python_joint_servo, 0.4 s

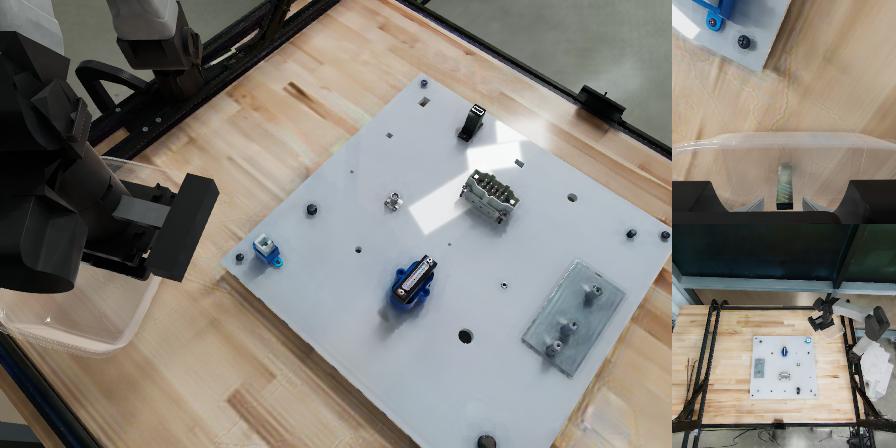R joints -47 95 64 -61 0 -74, 149 -220 58, -2 2 -100, 45 -89 -2, 38. Camera 487 -211 534, -30 33 -89, 74 67 0
arm.servo_j([-0.816, 1.650, 1.117, -1.066, 0.001, -1.284])
arm.gripper.move(0.038)

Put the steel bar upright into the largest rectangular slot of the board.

arm.servo_j([-0.812, 1.651, 1.112, -1.048, -0.006, -1.287])
